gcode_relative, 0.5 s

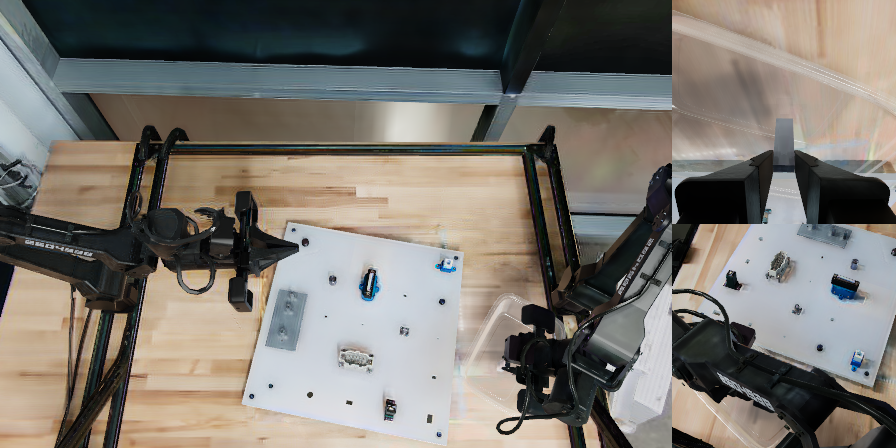R 154 135 67, 40 -9 -91, 19 98 -1, 16. Camera 471 302 1025, 0 -42 -91, -100 -1 0

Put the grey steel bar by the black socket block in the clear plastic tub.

G91 G1 X-0.5 Y-0.3 Z-11.3 A0.0 B0.0 C0.0 S0.0
